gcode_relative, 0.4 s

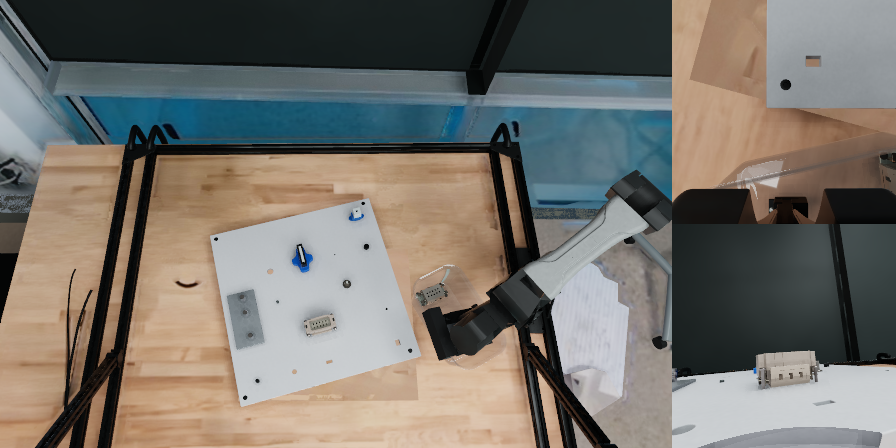R 168 111 37, 33 9 -94, 26 -96 0, 11. Camera 452 307 1060, -2 -41 -91, -100 1 2

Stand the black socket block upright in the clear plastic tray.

G91 G1 X-0.7 Y-0.1 Z-0.8 A-0.2 B0.0 C-0.3 S38.3
